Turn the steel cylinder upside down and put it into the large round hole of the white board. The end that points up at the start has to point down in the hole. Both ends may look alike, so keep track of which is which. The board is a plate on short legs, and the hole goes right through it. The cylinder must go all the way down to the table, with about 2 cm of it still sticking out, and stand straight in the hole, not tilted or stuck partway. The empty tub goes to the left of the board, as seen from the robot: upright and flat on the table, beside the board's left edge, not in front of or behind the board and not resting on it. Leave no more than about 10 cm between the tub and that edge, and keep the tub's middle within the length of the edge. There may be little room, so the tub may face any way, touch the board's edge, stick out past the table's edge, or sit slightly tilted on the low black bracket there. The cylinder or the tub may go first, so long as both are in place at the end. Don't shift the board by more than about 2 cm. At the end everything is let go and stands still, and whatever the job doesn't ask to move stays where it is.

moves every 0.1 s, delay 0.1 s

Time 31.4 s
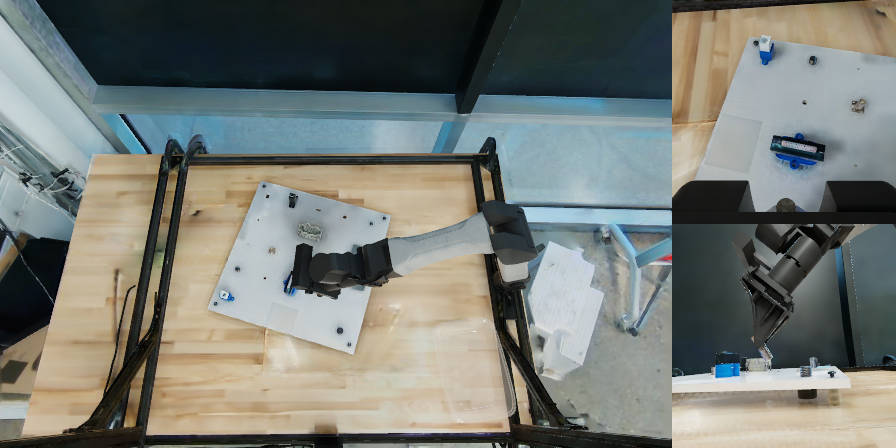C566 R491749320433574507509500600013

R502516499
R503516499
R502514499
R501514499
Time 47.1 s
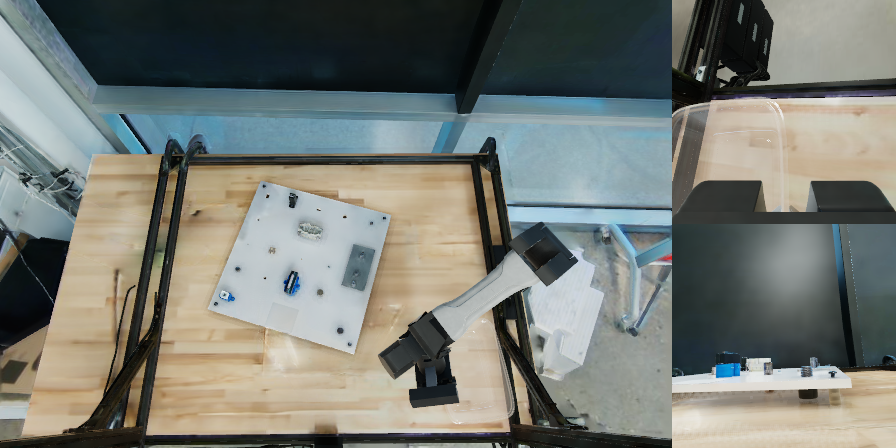C566 R565754269533578447406534491005

R463443512501518498495
R466453517503522495495
R469468521503525493495
R468476520503527492495
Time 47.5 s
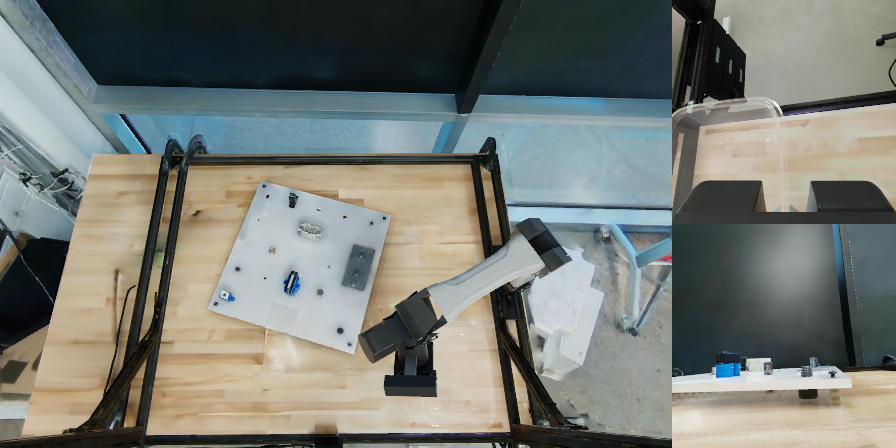C566 R550737271520577440405529506005

R467482518502528493495
R465484516502529495495
R463486515501529497495
R460487514500530499495
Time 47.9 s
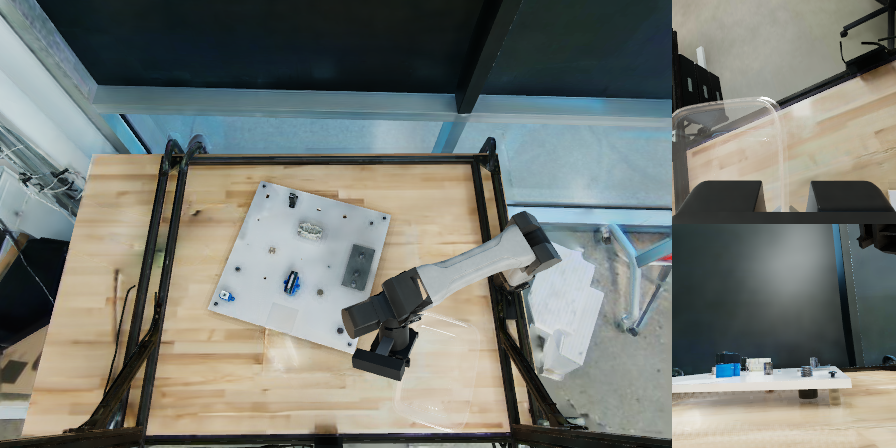C566 R540733276508578438412534532005

R456488513500530500495
R454488512499531501495
R451488510499531501495
R451488510499531502495
